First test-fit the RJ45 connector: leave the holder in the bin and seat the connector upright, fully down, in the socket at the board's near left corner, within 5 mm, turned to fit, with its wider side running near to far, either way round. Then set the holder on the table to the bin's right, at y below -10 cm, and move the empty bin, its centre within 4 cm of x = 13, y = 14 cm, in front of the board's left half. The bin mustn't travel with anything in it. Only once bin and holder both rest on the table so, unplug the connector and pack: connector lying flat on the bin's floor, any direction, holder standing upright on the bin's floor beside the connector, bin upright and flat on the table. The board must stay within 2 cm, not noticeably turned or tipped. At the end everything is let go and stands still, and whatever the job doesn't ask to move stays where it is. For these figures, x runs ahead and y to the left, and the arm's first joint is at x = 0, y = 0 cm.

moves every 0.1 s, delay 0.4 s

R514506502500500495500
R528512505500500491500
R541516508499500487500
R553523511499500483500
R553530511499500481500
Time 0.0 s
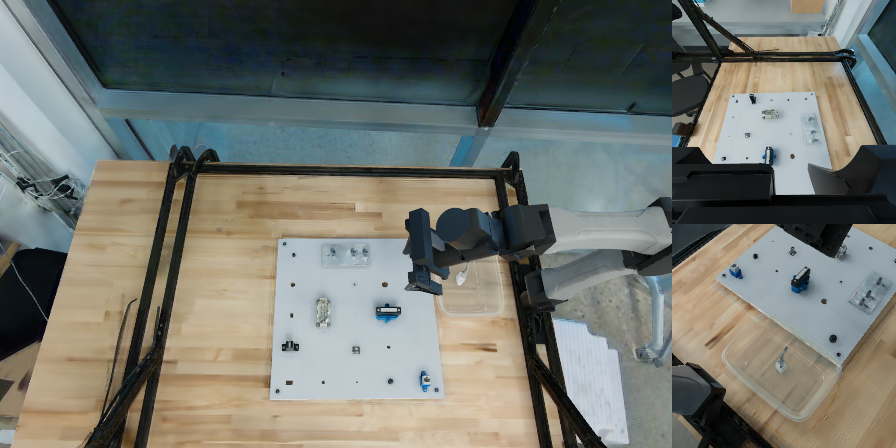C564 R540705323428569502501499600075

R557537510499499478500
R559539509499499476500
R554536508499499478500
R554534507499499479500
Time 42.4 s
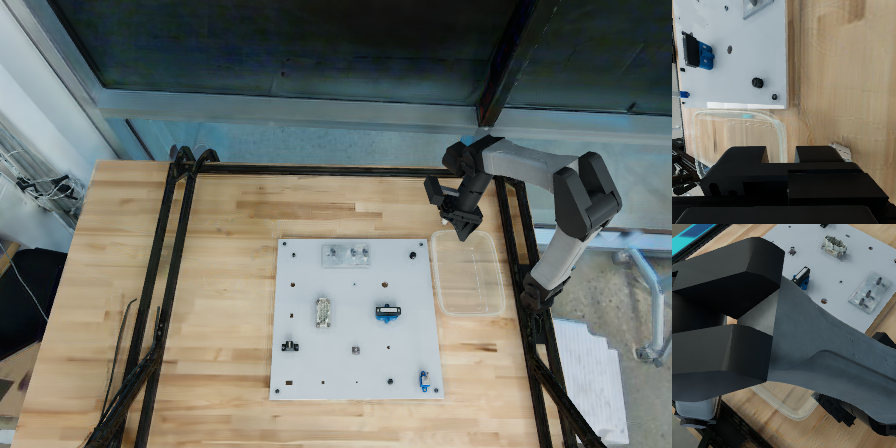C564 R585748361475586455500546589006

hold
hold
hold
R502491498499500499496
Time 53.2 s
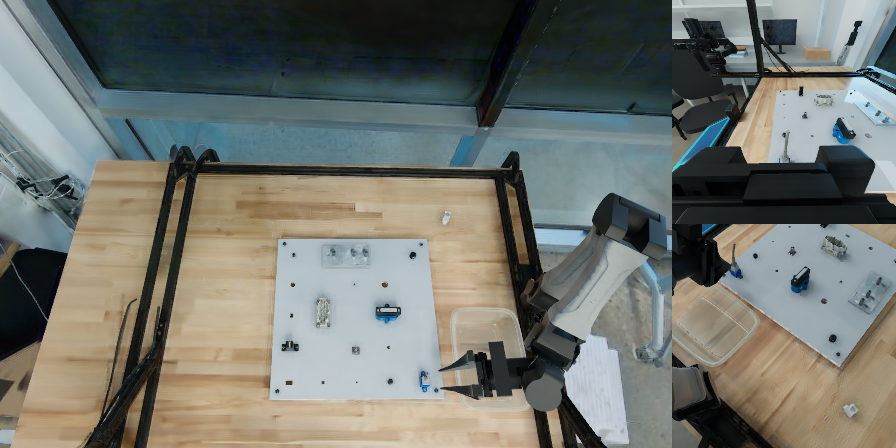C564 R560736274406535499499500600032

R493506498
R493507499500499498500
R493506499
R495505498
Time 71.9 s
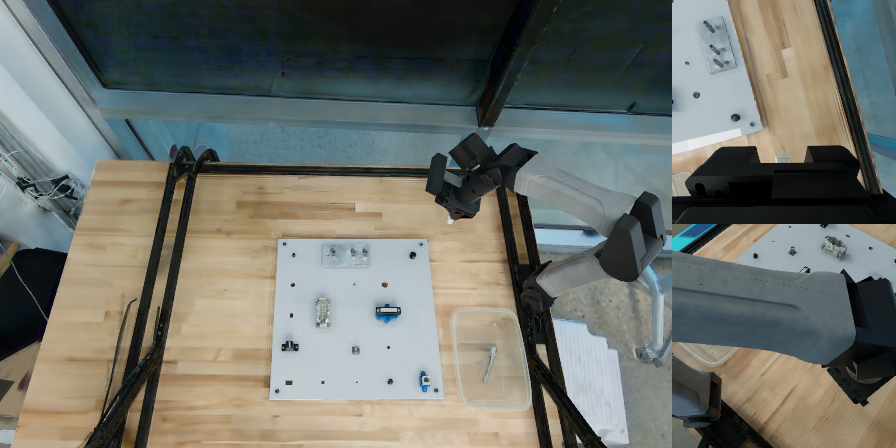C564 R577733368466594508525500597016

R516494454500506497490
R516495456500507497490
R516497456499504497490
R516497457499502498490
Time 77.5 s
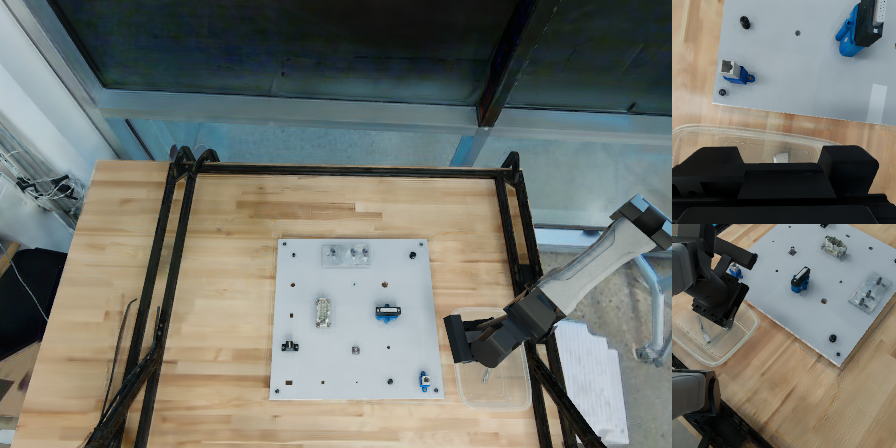C564 R585752294467594496486499599036

R515449501501503499539
R522447500502503498539
R524452495501500499526
R523458492500498500500
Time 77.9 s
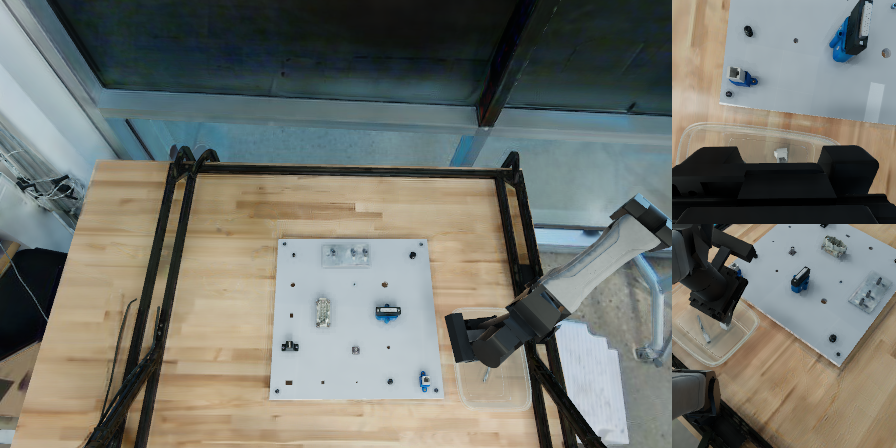C564 R584745294469595497486498599036

R519475497
R514487503
R510495507
R508496506
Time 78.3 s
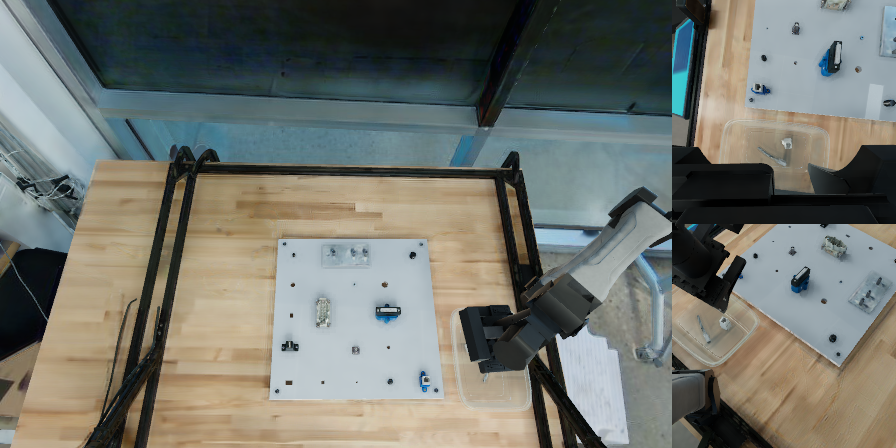C564 R586729290466594496487500599075

R506496504
R505495503
R504496501
R503496500
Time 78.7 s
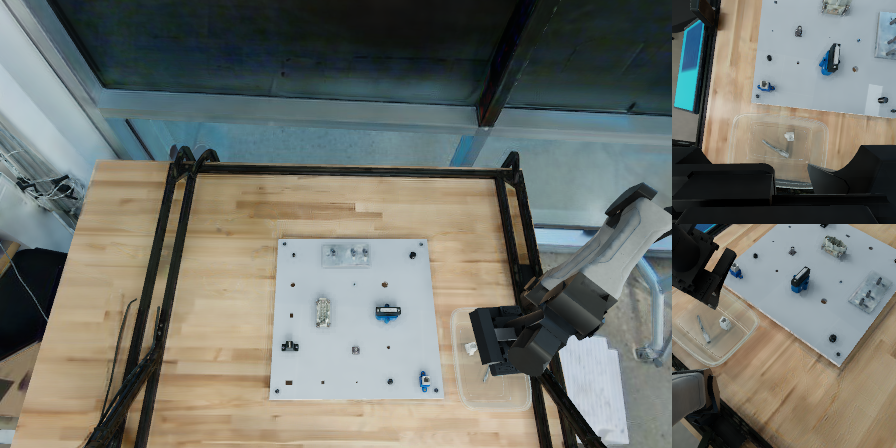C564 R589725290467594497487499599075

R501498499
hold
hold
hold
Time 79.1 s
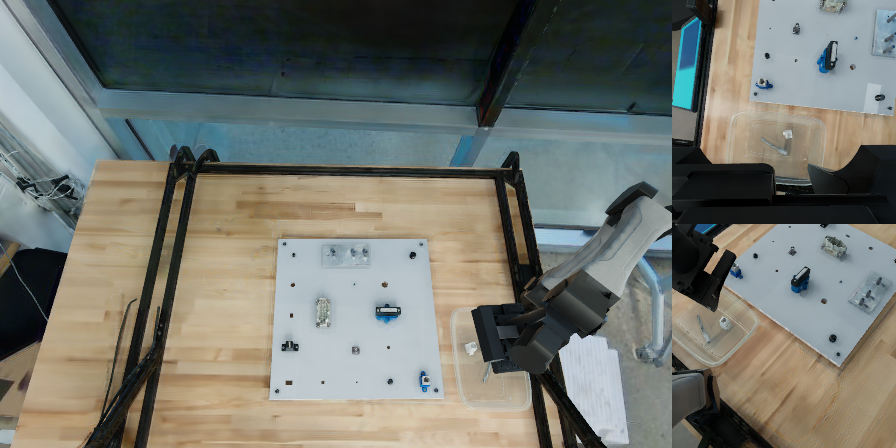C564 R590725291467594497487498599075

hold
hold
hold
hold
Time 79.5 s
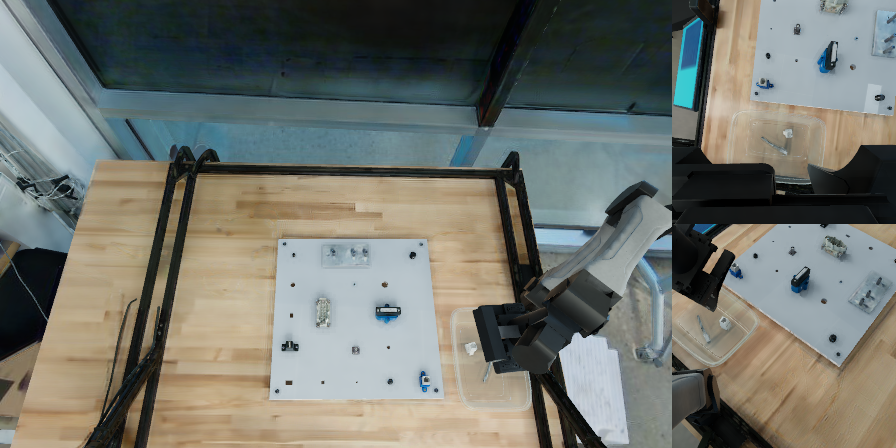C564 R590724290467594497487499599075

hold
hold
hold
hold
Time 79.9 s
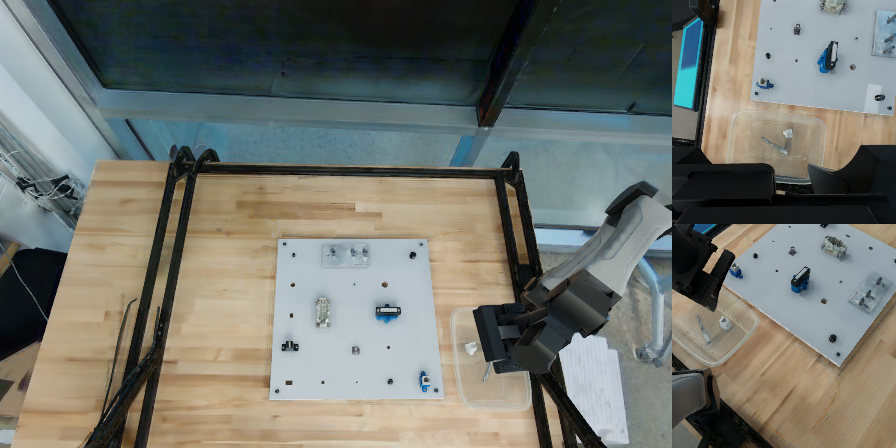C564 R590724290467594497487499599075

hold
hold
hold
hold
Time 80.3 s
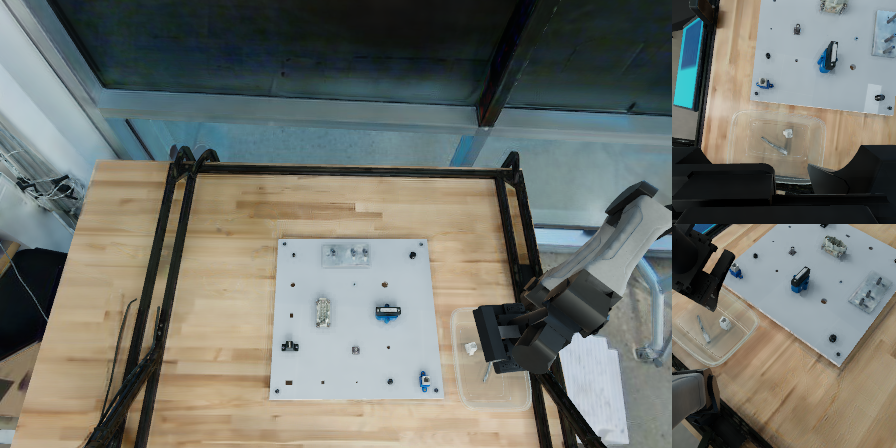C564 R590724290467594497487499599075

done
